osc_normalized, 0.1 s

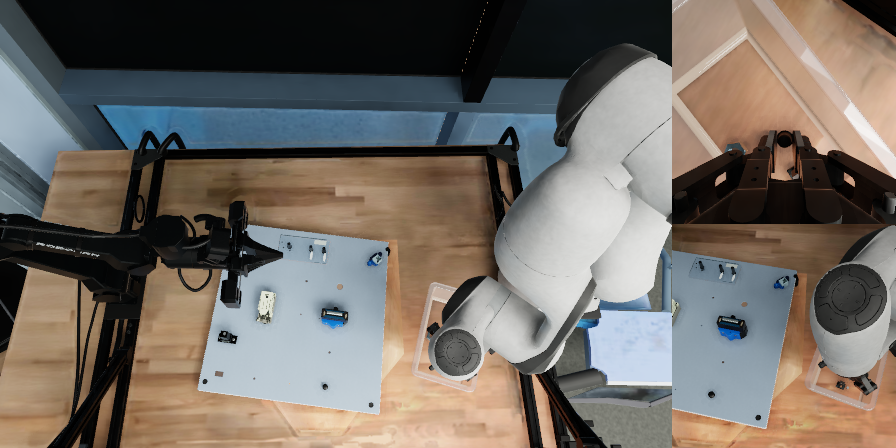R 193 152 27, -21 -15 -97, -58 82 -1, 15. Camera 450 305 1070, -1 -40 -92, -100 0 1

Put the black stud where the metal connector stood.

[-0.003, 0.001, 0.039, 0.000, 0.017, -0.002, 1.00]
